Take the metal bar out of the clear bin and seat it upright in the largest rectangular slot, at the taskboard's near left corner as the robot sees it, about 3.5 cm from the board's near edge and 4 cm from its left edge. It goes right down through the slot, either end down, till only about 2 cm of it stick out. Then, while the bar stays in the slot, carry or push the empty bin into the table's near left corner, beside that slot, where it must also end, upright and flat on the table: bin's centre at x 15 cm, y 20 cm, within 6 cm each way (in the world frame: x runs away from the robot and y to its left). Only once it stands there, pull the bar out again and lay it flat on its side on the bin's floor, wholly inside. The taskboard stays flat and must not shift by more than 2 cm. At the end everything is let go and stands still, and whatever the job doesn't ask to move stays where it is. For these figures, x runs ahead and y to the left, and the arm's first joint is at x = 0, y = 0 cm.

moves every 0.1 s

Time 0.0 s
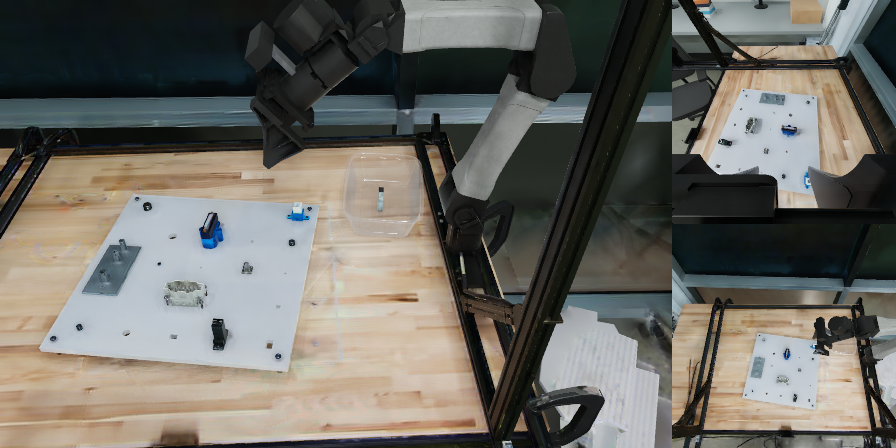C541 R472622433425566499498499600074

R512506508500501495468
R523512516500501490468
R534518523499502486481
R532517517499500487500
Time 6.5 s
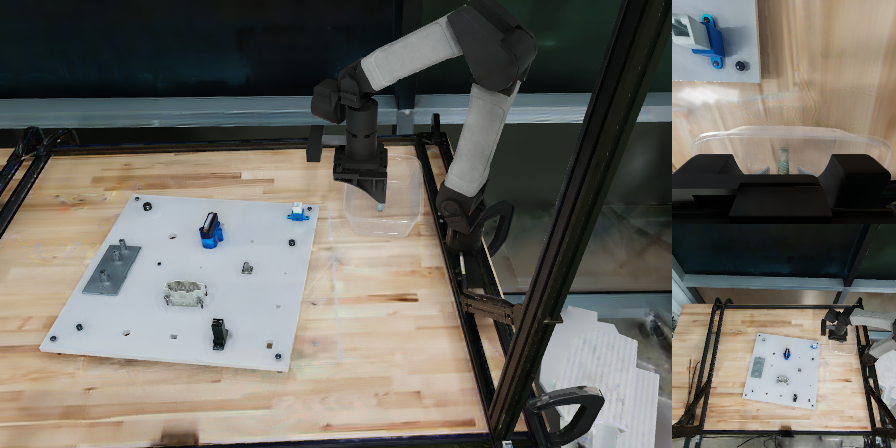C541 R522671466502600500507500600041

R500500500500500500460
R500500500500500500460
R500500500500500500473
R500500499500500500487
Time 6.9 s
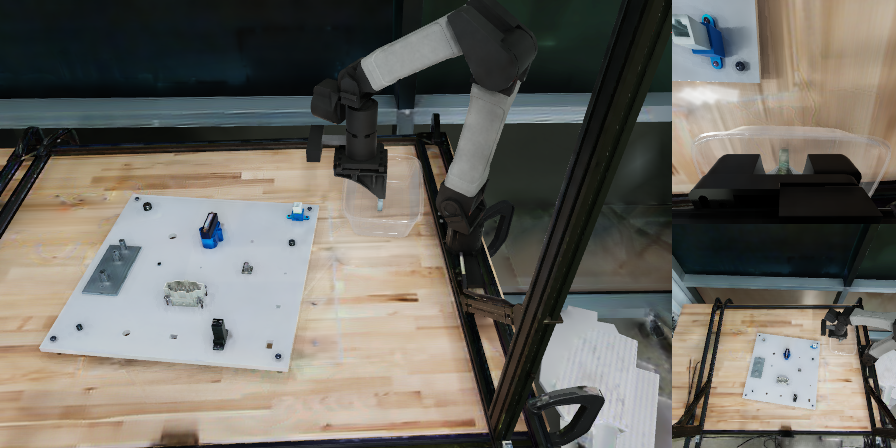C541 R522671466502600500507500600013

R500500499500500500487
R500500499500500500487
R499485498
R499470497
R496450492
R493434489
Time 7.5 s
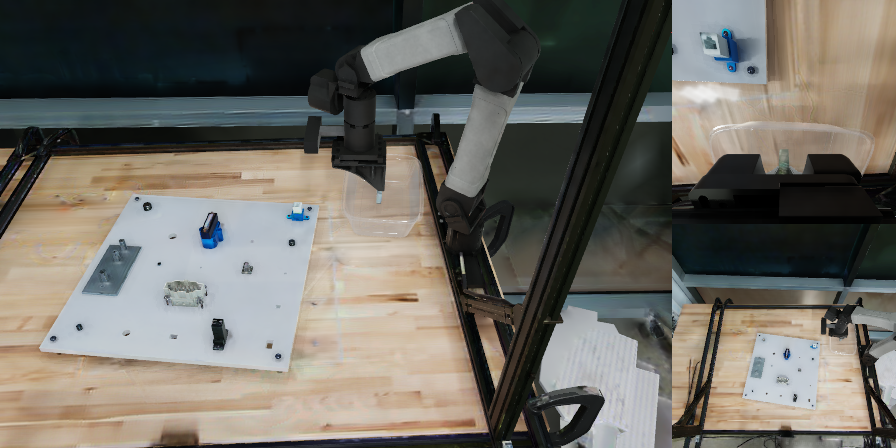C541 R521665465502600499506500600013

R490446476501502502490
R492464463501503501490
R495481455500504500490
R493490455501505500490
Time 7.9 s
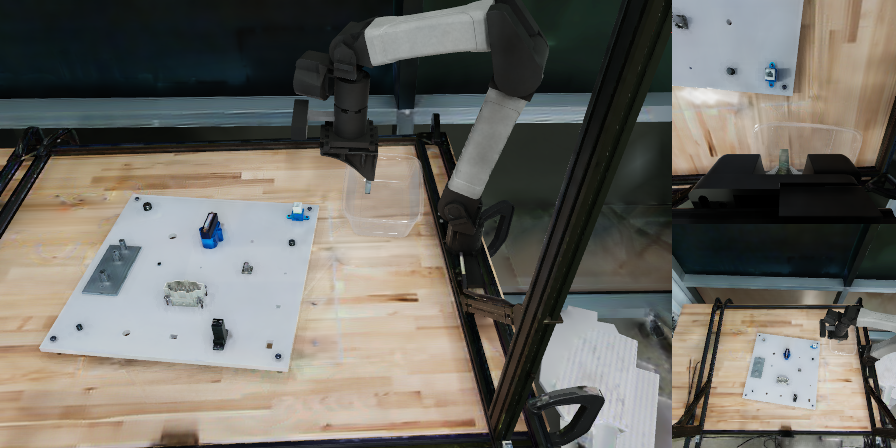C541 R515652455497600502501498600013

R488493460503507502490
R483495461504508504490
R487495474504508504490
R484496475504509506490
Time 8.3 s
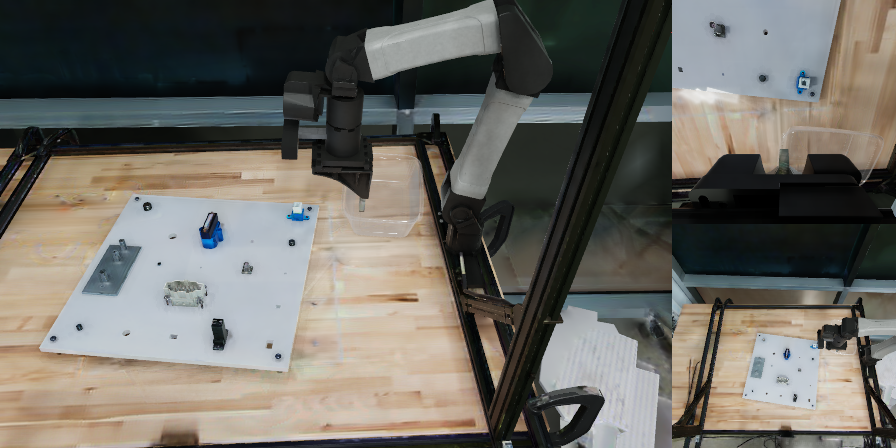C541 R511652442496600504500496600013

R480496473504508506490
R475496467505507507490
R478496474503506506490
R477497474503507507490
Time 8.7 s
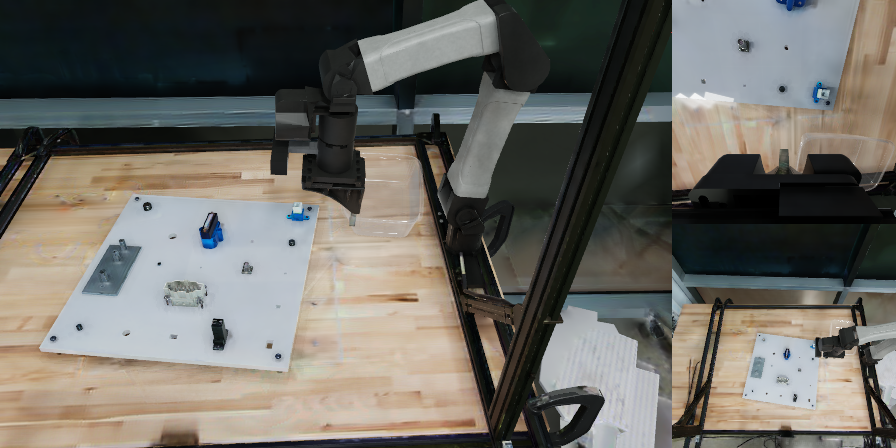C541 R507652432493599507501493600013

R477497472504507507490
R473497465505506508490
R477497472503505507490
R476497474503507507490
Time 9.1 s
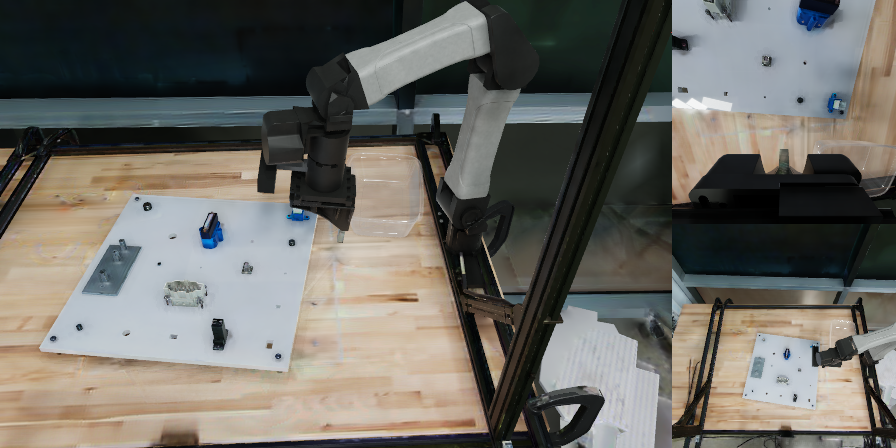C541 R502653422489599511501489599013

R476496472503507507490
R473497465504506508490
R479497471502505507490
R478497473502506507490
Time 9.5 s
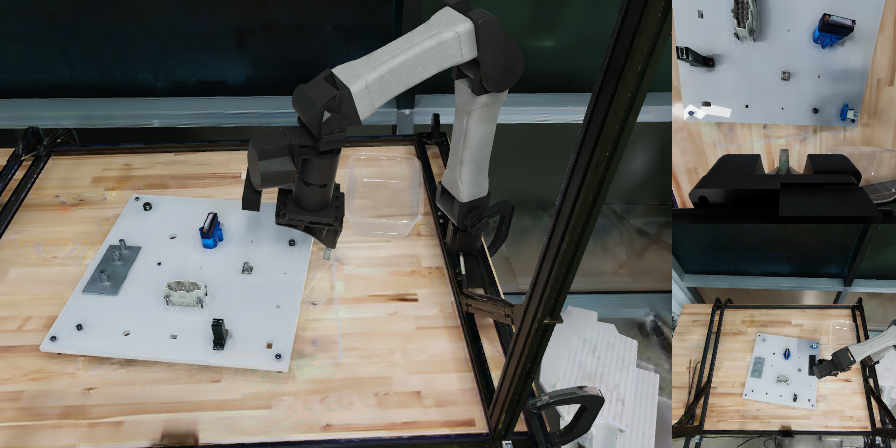C541 R497653412485598514502486599013

R477497471503506507490
R473497465504505507490
R481498471503503505490
R482498473503504505490
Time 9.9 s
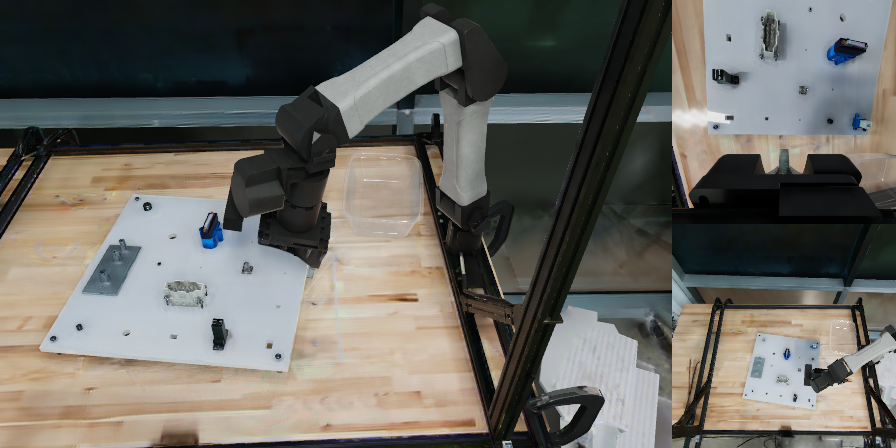C541 R491654402481597516503484599013

R481497473504505506490
R476497466504505506490
R483498473503504505490
R485499475503504504490
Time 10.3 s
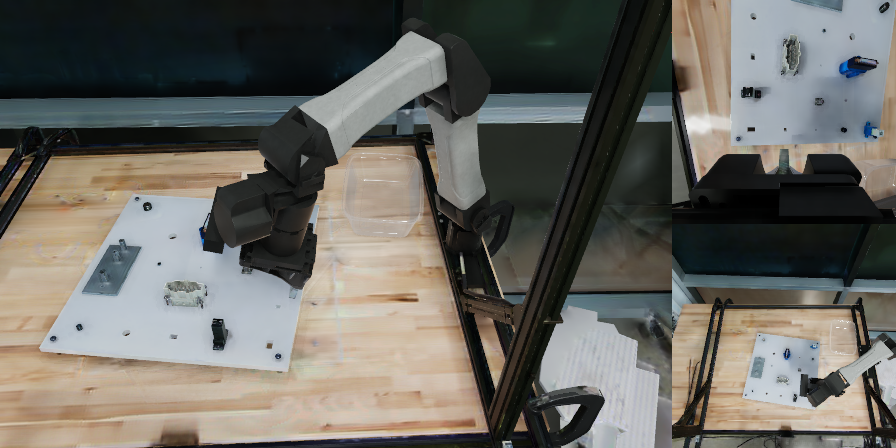C541 R484654391476595519505482598013

R486500479504504504490
R482500476504504505490
R485501476504503504490
R491500485504503503490
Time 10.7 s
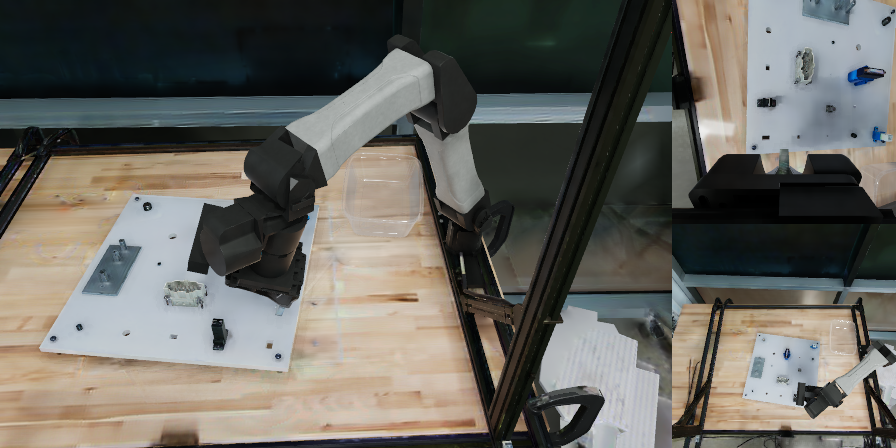C541 R480655382473594521507480598013

R492499490504503502490
R493499494503503502490
R493499493503503502490
R494500493503502502490
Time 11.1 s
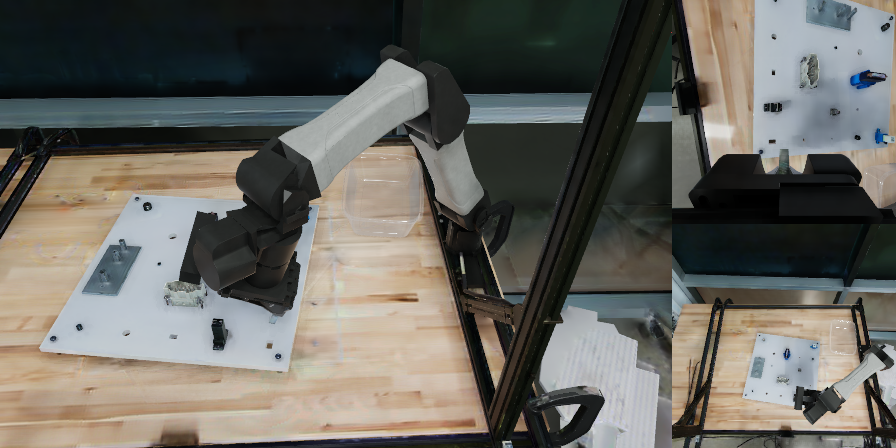C541 R478656379472593523508478597013

R495500493503502502490
R495500493502502502490
R494500494502502502490
R494500494502502502490
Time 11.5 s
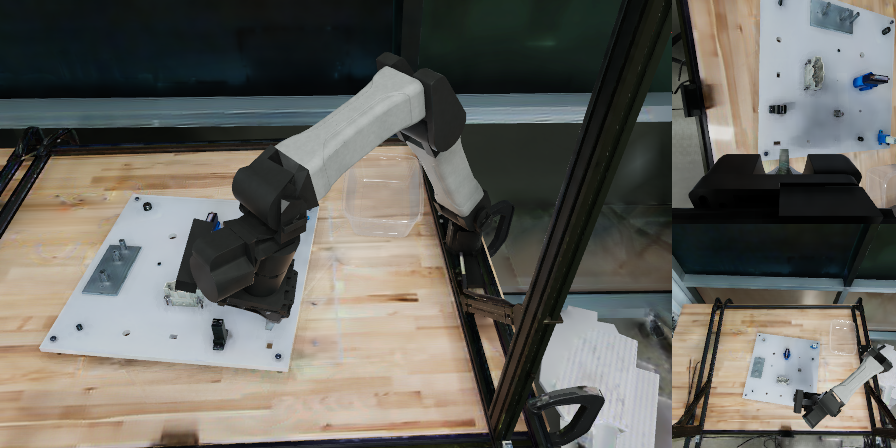C541 R476656377471593524508478597013

R495499497502502501490
R497499499
R499499501
hold
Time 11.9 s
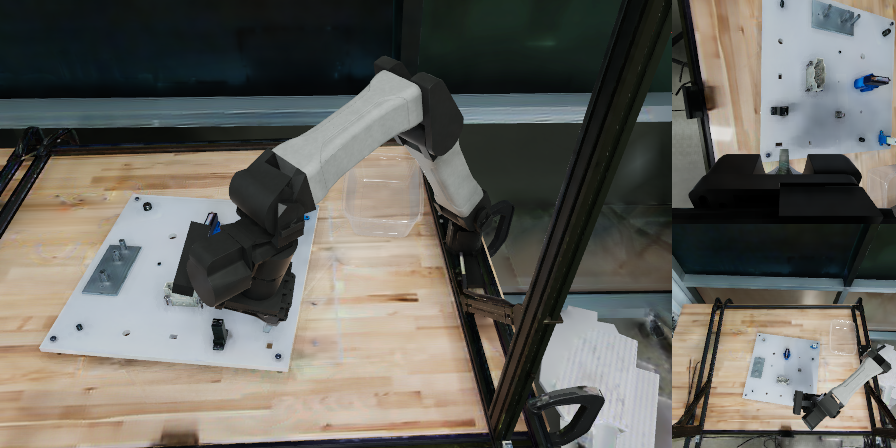C541 R476656376471593524508477597013

R498499501
hold
hold
hold
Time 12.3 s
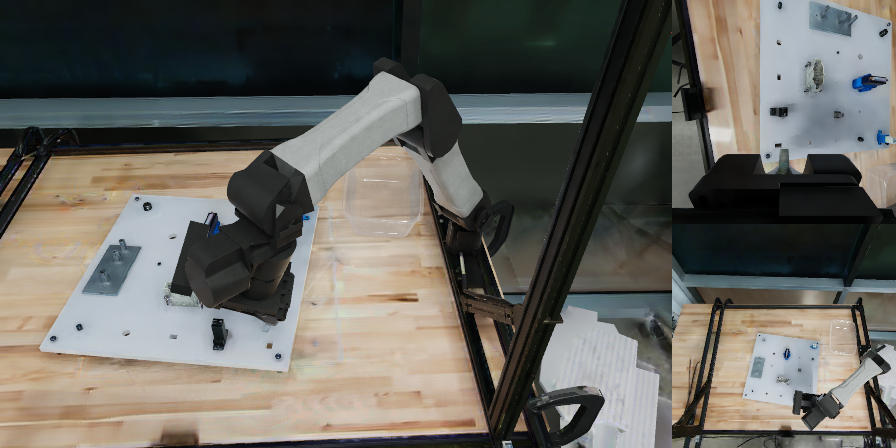C541 R476656376471592525510476597013

hold
hold
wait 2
R500507499
R500513498
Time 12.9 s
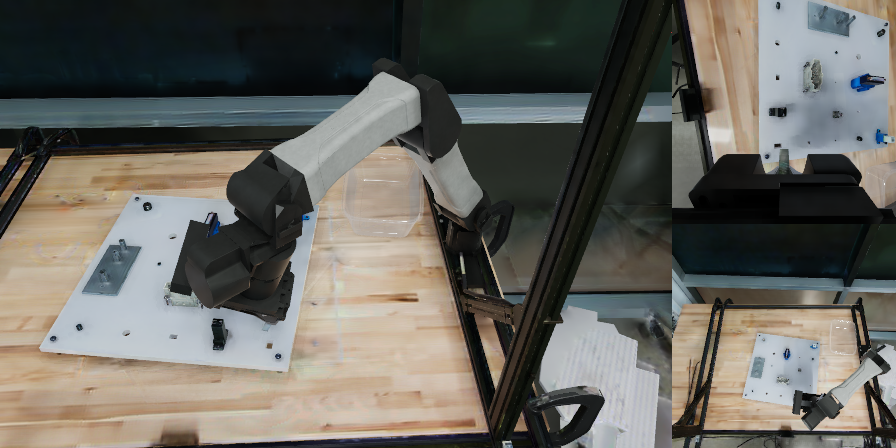C541 R475656376471592526510476597013

R500517498
R501520498
R501519498
R500517498
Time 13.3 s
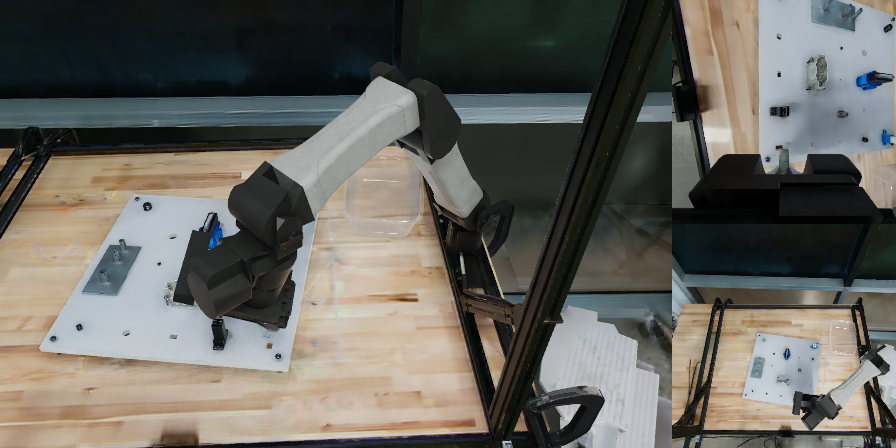C541 R476660376471592526510475596013

R499514498
R499514499
R500515499
R500514500
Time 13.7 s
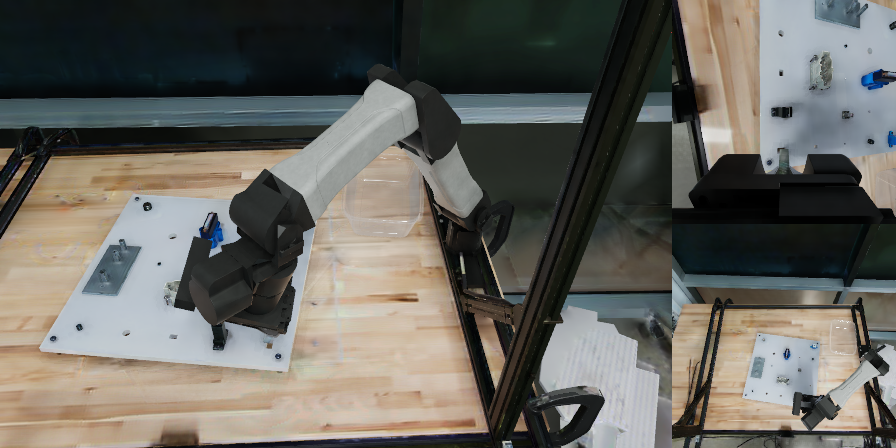C541 R476662376471592526510476597013

R500511500
R500508500
R501506500
R501506501
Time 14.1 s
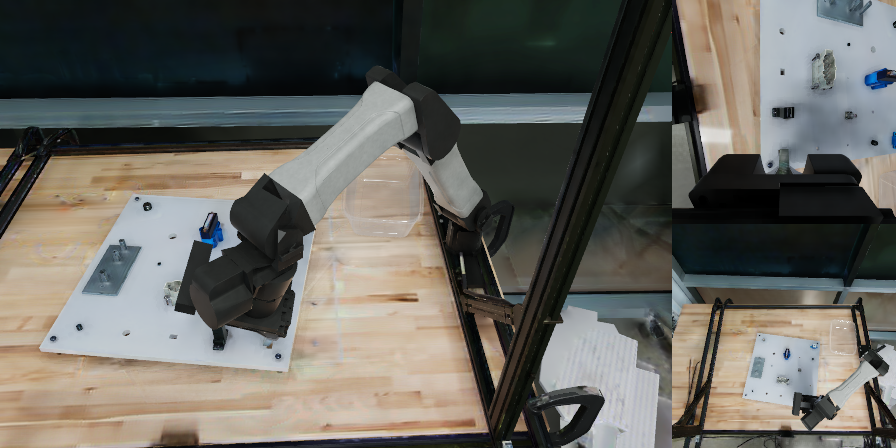C541 R475664376471592526510476597013

R501504501
hold
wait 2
R503501495
R507502491
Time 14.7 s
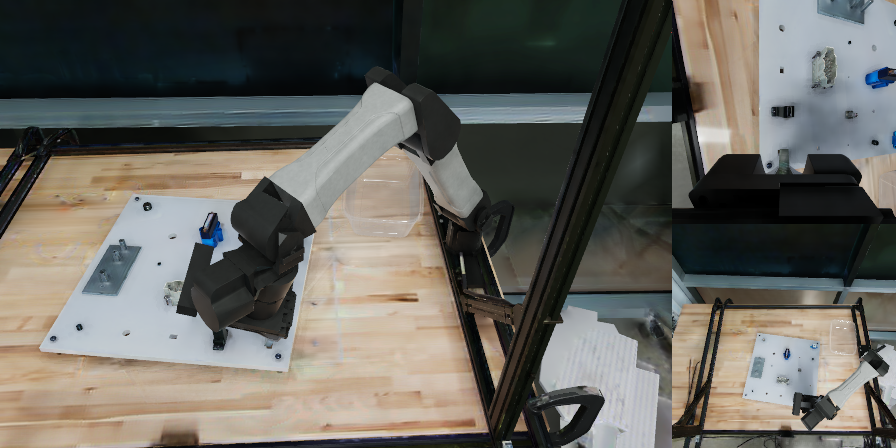C541 R476665376471592526510475596013

R509503489
R509504488
R509504489
R510504489
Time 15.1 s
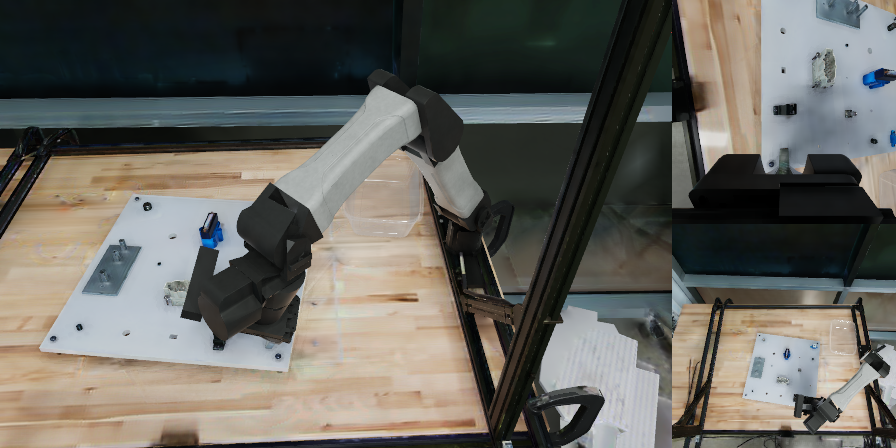C541 R476665375468590529511473596013

R509504489495501495490
R508505490492501492490
R507505491489502487490
R506506491486502483490
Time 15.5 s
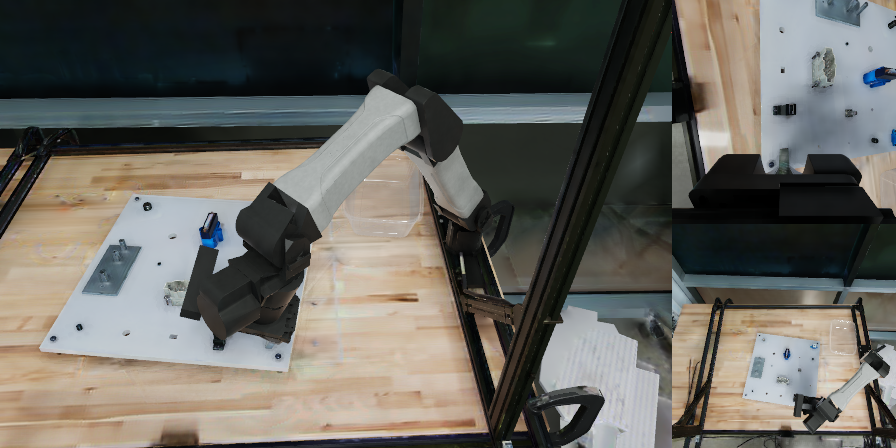C541 R476665375470591527512475596013

R505506491482502479490
R504506493481501478490
R502508495481500477490
R501509497481499478490
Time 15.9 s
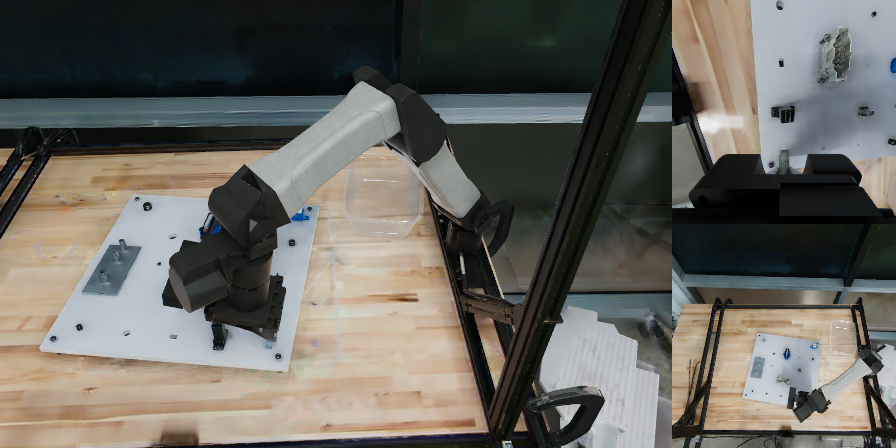C541 R475666376487598514512487598013

R502508496486498483490
R501510497489498487490
R501510497493498491490
R499510499494498492490
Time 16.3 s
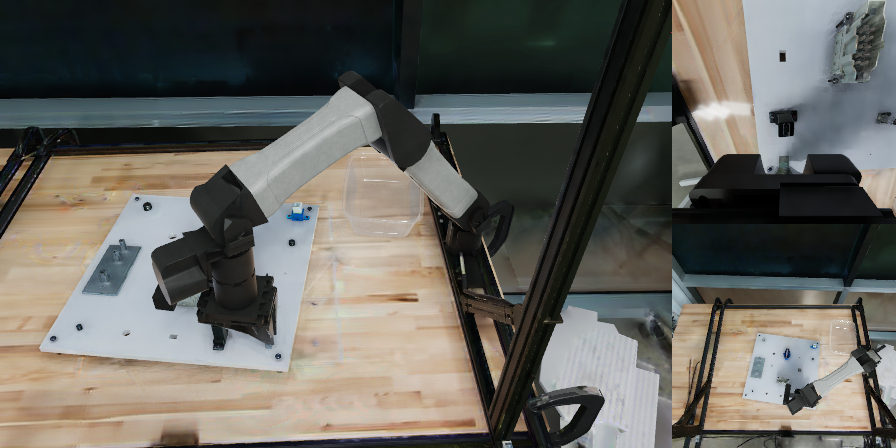C541 R474669377497600506511494599013

R501504498494498494490
R500501498495499496490
R500501498496499497490
R499504498497499497490
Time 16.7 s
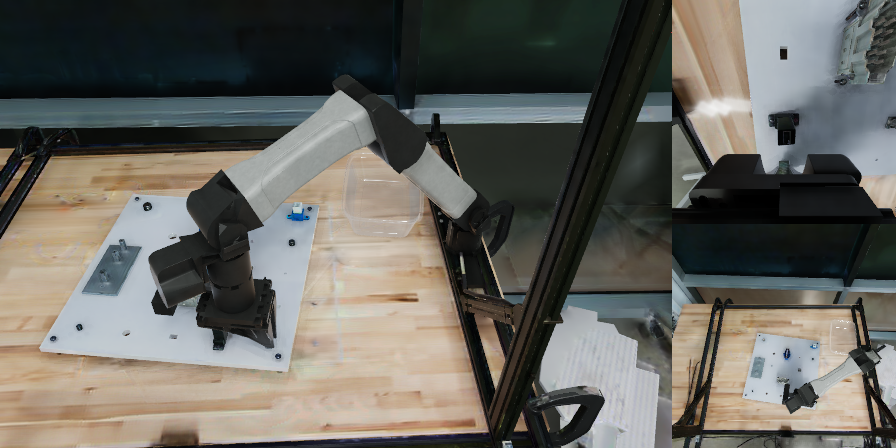C541 R474671377500600504510496599013

R499504498497499497490
R499503498497499498490
R500501498497500498490
R500501498497500498490
R500501498497500498490
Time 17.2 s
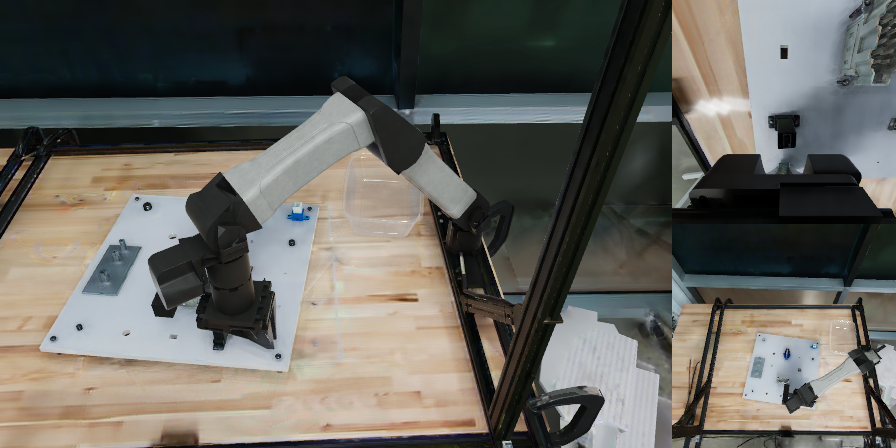C541 R474672377500600504510496599013

R500501498497500498490
R500501498497500498490
hold
hold
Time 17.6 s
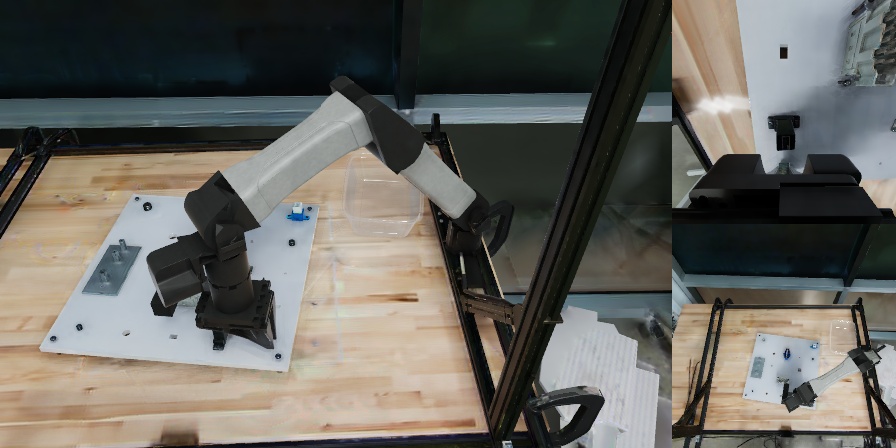C541 R474672377502600502510498599013

hold
hold
hold
R500500499500499500527
R500500499500500500527
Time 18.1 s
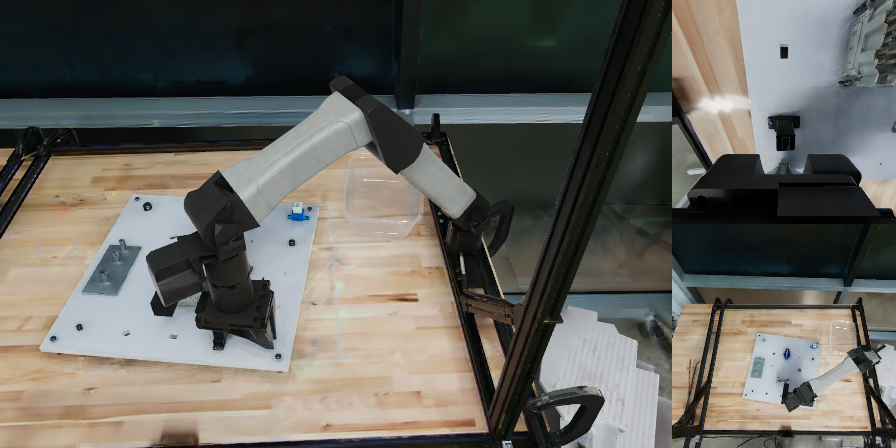C541 R474672377502600502510498599025

R499500499500500500525
R499498500
R499498501
R499498501
R499498501
R499498501
R499484501
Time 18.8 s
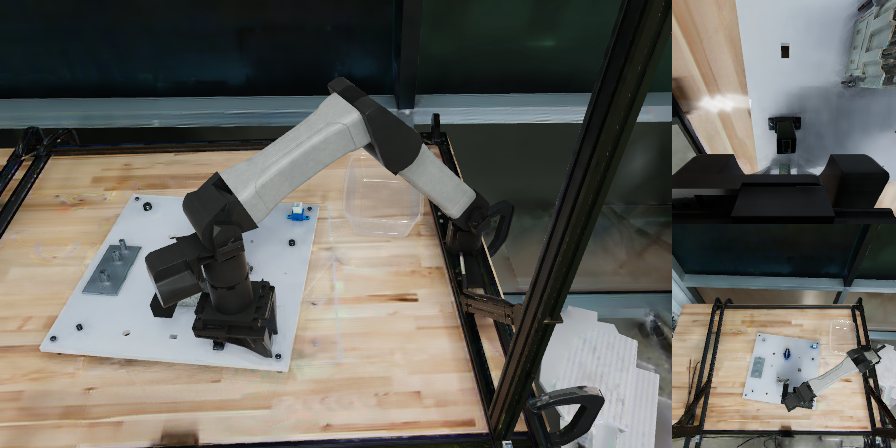C541 R474672377503600501510499599040

R499470501
R508458513
R520454526504501499500
R533464540506501497500
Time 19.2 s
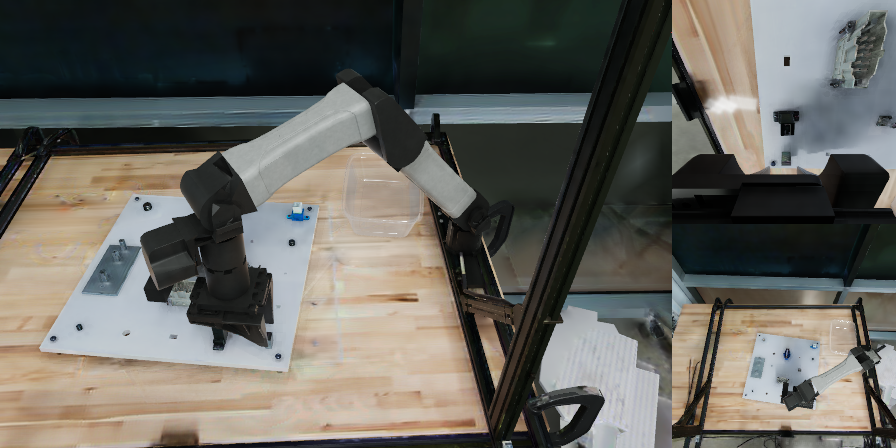C541 R474664377501600500510500599040

R536471547506500498500
R534480550506500499500
R522488537505500500500
R519491534504499501500
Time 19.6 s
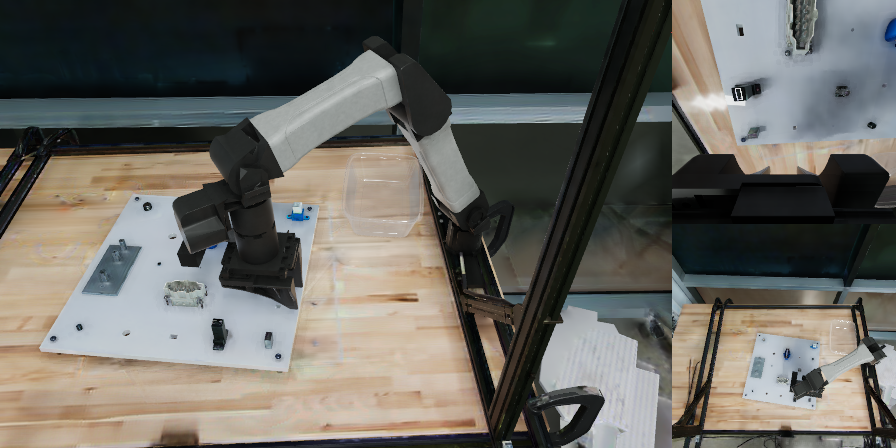C541 R484659389505600505512495599040

R520492534504499502500
R527491542505499501500
R518489533504499502500
R516489533503499503500
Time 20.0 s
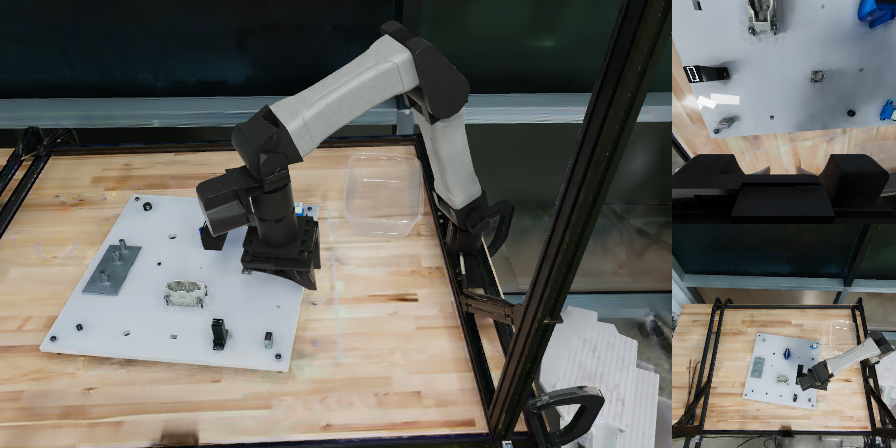C541 R490658399506599509512491599040

R519492534503499503500
R527493542504499501500
R520492533504499502500
R518491532504498503500
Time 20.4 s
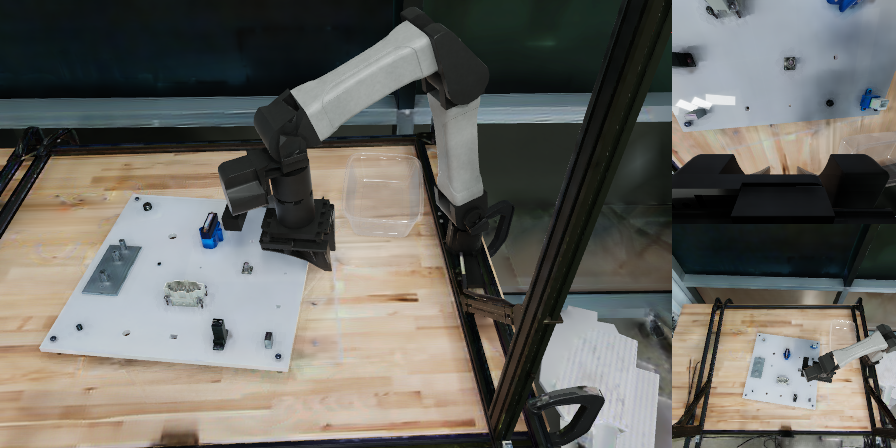C541 R496657408505599511513488598040

R521493535504498502500
R529494542505498501500
R522494534504499501500
R521494533505498501500
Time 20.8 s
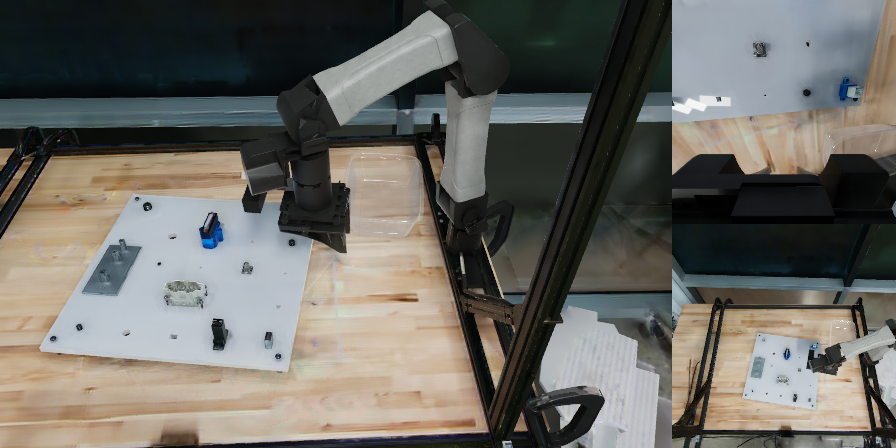C541 R503656417505599514514486598040

R523495535505498501500
R530496542505498500500
R524495534505498500500
R522495531505497500500
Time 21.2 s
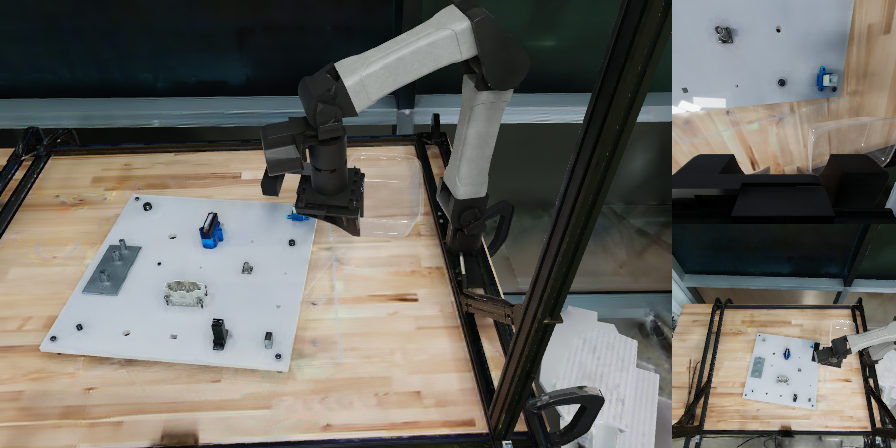C541 R508656427504599517515483597040

R522497530505497499500
R525499531505498499500
R523498530505498499500
R519497523504497499500
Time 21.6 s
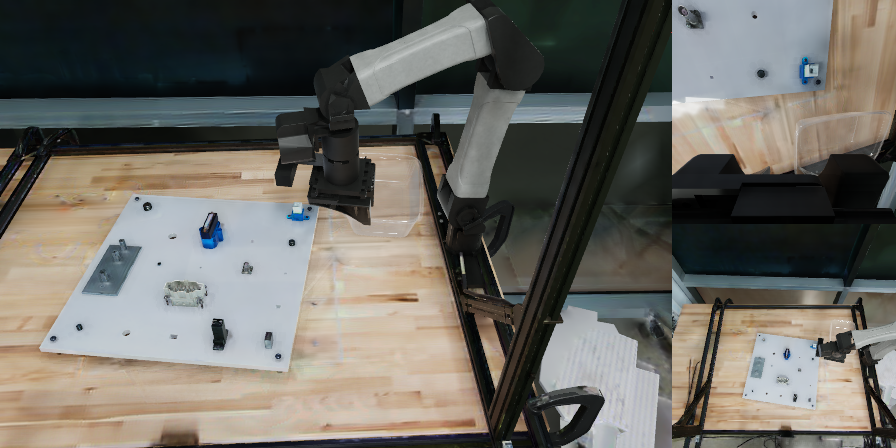C541 R513656434505598519515480597040

R516501519503497499500
R515504516503498499500
R514505514503498499500
R511505512503498500500
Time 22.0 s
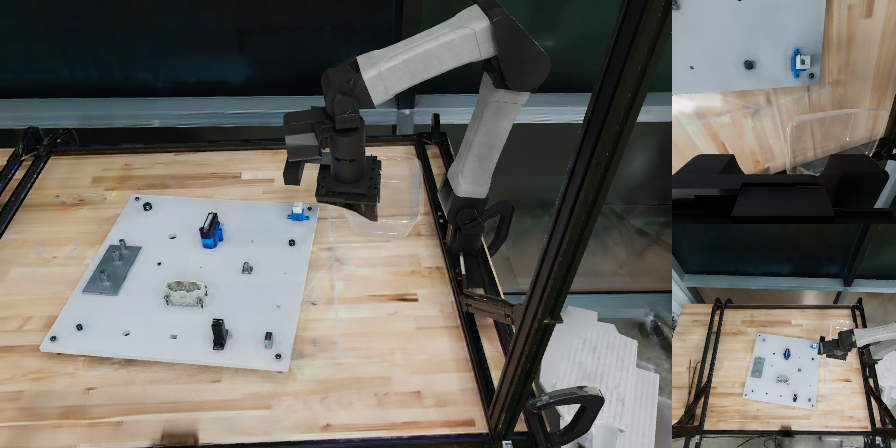C541 R516657438506598521514479597040

R509504512503498501500
R509504512503499501500
R509504512503499501500
R508503510503499501500
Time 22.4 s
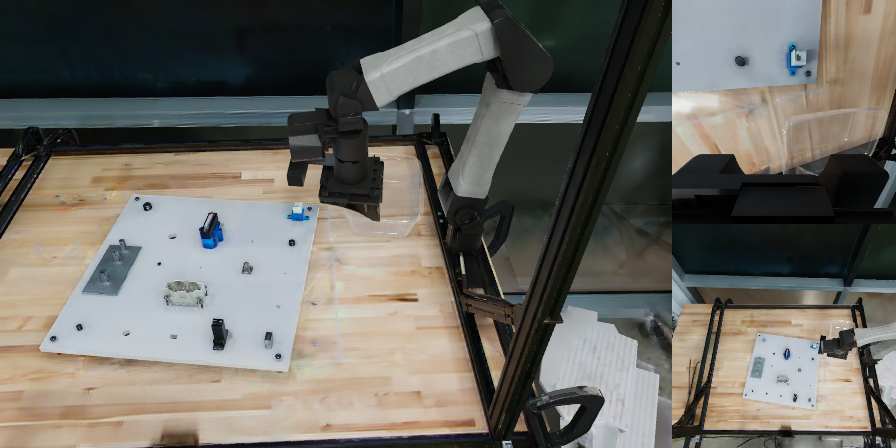C541 R518659440506597522514477596040

R507501508
R506500506
R506499505
R506499505
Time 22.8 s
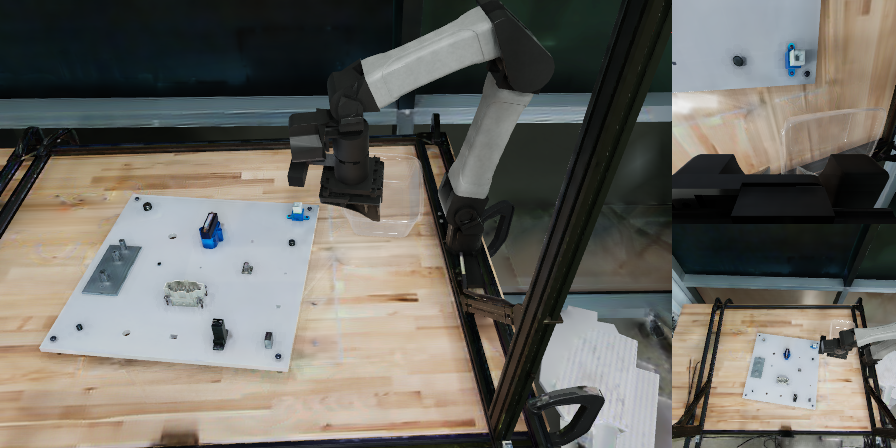C541 R518659440505597523514477596040

R507499505
R506499504
R504500503
R503500502
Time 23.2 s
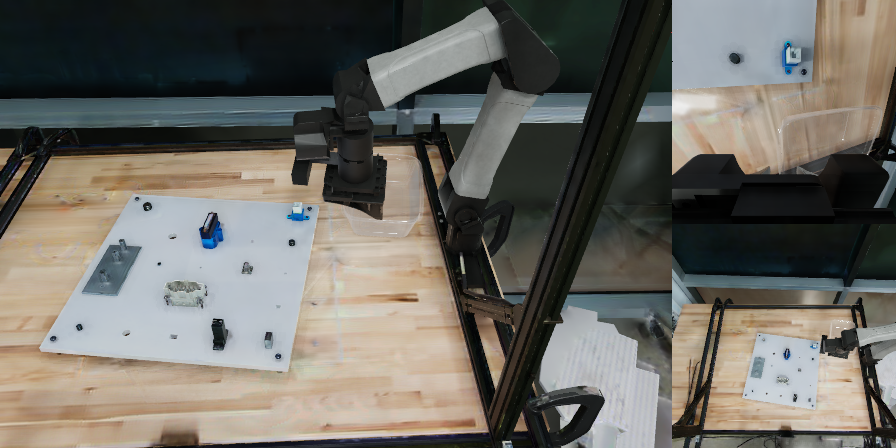C541 R519659441504597524513476596040

R502500501
hold
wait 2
R501508501
R500514501
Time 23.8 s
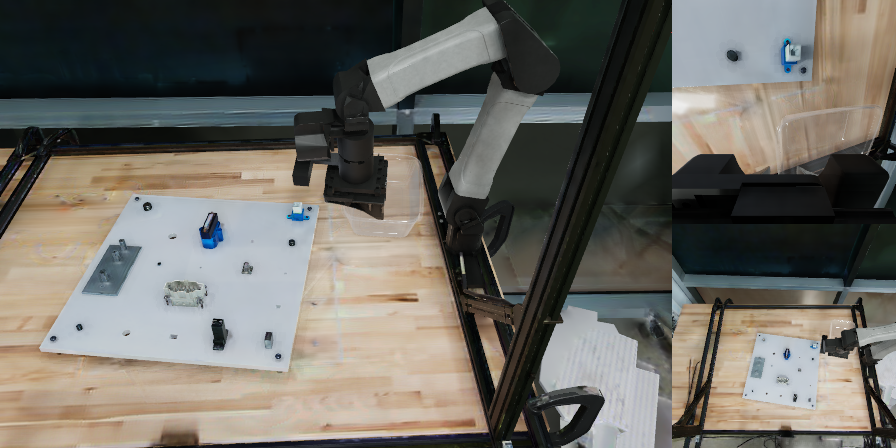C541 R520660441505597524513475596040

R499518501
R495517501
R492513500
R491512500
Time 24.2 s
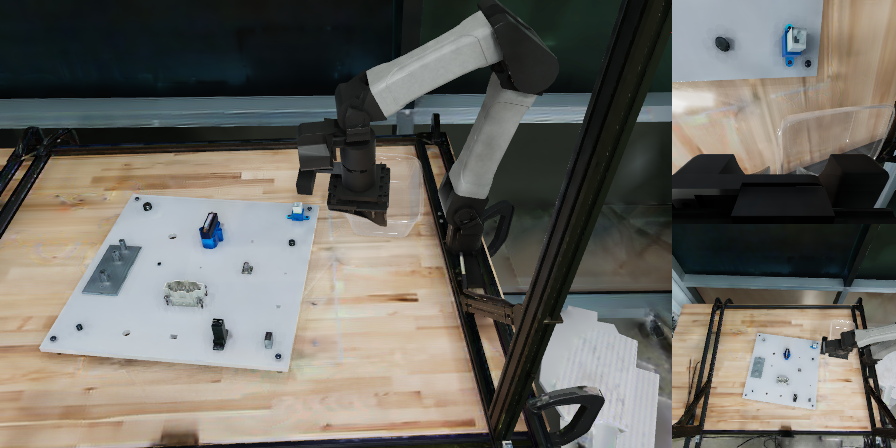C541 R521664442506597524513475596040

R492511500
R493512501
R494513501
R494513501
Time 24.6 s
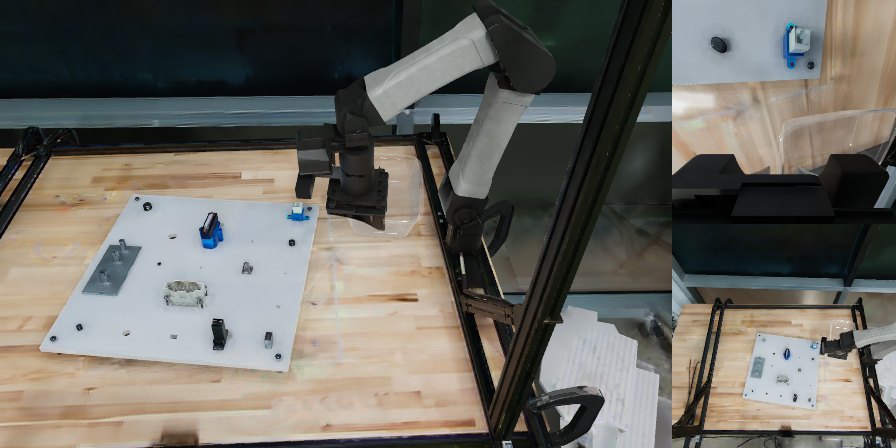C541 R520667442506597524513475596040

R494510500
R494507500
R494504499
R495504500
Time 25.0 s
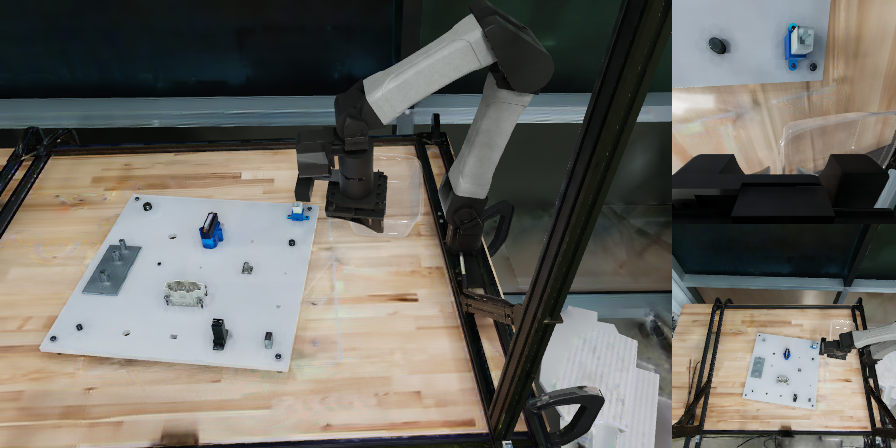C541 R520668442505597524513475596040

R496503500
R497503500
R497502499
R498501499
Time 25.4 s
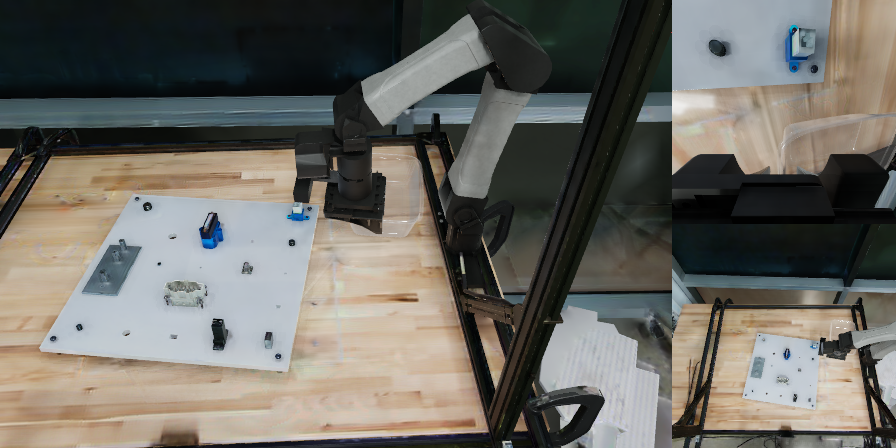C541 R519669442505597524513475596040

R499501500
hold
hold
hold
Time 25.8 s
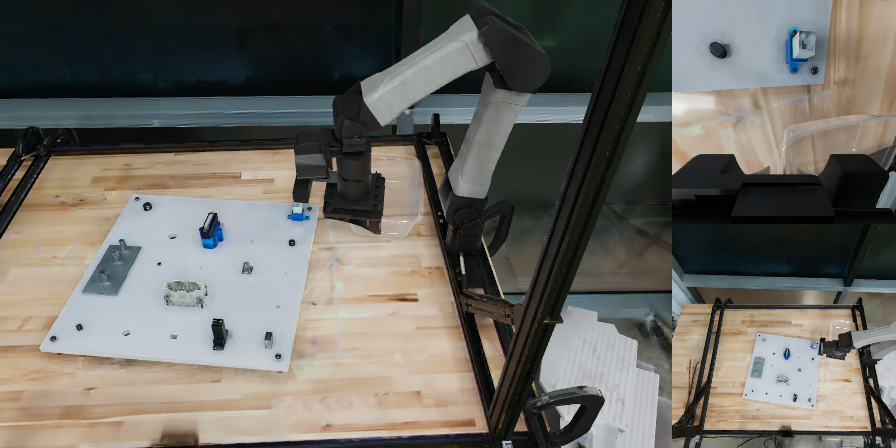C541 R519669442505597524513475596040

hold
R500500500500500499495
R500500500500500499495
R500500500500500500490
R500499500500500500490
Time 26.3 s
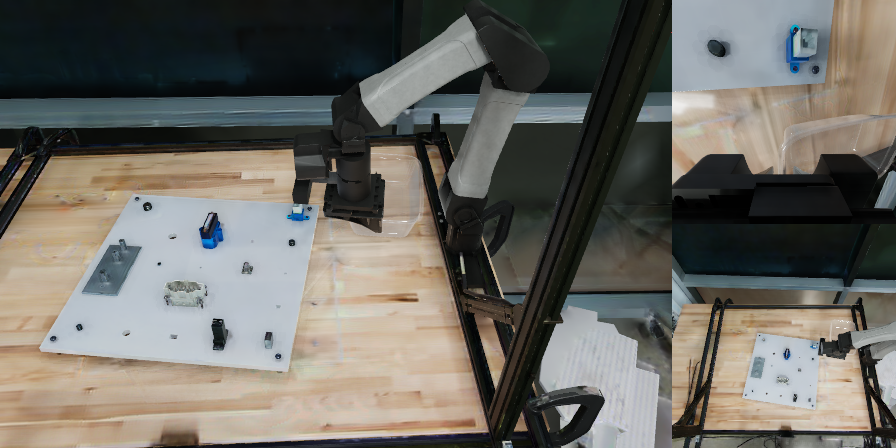C541 R519669442506597524513475596025

R500499500500500500490
R500499500500500500490
R500499500500500500490
R500499500500500500495
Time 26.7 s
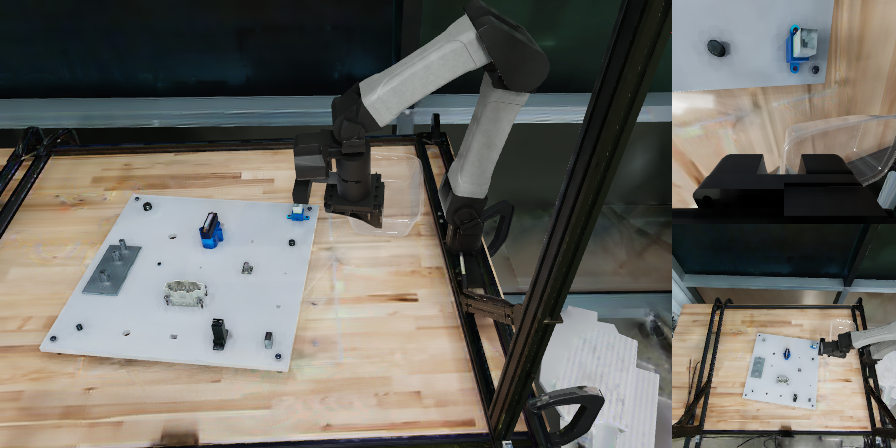C541 R519669442506597524513475596009

R500499499500500500495
R500499499500500500495
R500499499499500500495
R500499499499500500495
R500498485499499500505
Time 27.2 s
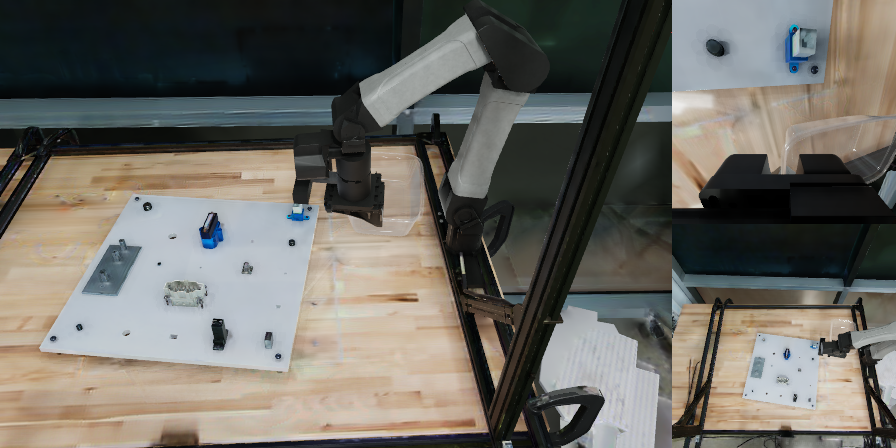C541 R519669443506597525513475596006

R500497472499498501500
R500497459499497501500
R499498453
R499498451499501501500
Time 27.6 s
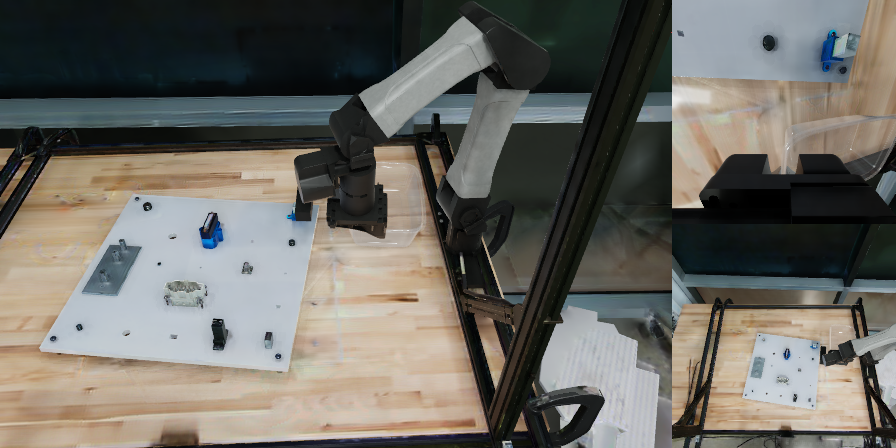C541 R519668432504596527505473596006

R500500464498504501500
R501500463498504501500
R501500460498504501500
R500501452498502500500
